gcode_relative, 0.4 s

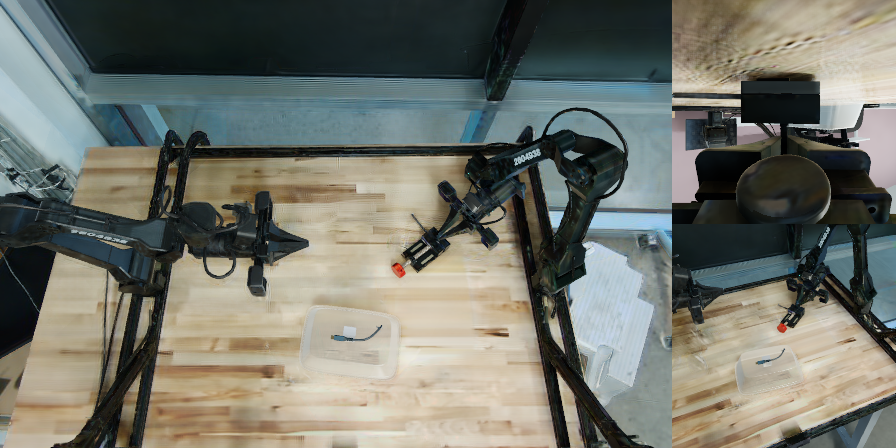R 237 -106 53, 79 53 -31, -56 83 0, 6. Camera 466 324 1030, 2 -43 -90, -100 0 -2

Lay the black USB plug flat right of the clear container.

G91 G1 X-0.8 Y1.8 Z19.4 A-0.1 B0.3 C0.1 S0.0
